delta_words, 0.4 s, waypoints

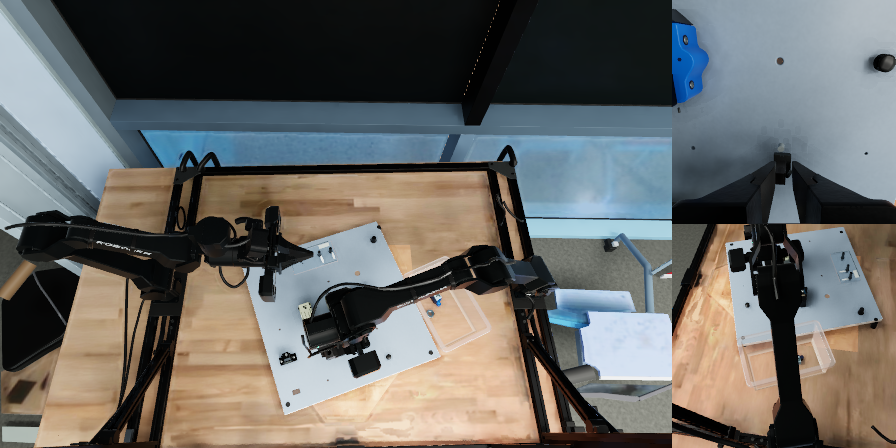R 32 983 194, -5 100 0, 34 2 -94, 11. Camera 1047, 0 90 44, 100 0 0

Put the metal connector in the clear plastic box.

R right 1 up 18 tipaway 0 close 11
